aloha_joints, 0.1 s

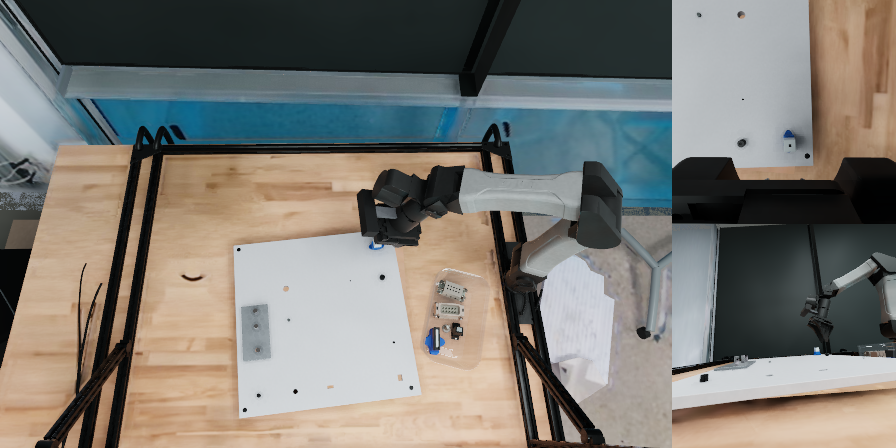R joints -16 87 64 -47 -7 -20, 290 -78 101, 37 2 -93, 9 -100 1, 37. Camera 446 308 1057, -2 -40 -92, -100 1 1
[-0.281, 1.516, 1.120, -0.821, -0.123, -0.349, 0.49]

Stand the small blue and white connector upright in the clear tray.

[-0.298, 1.547, 1.178, -0.823, -0.156, -0.390, 0.49]
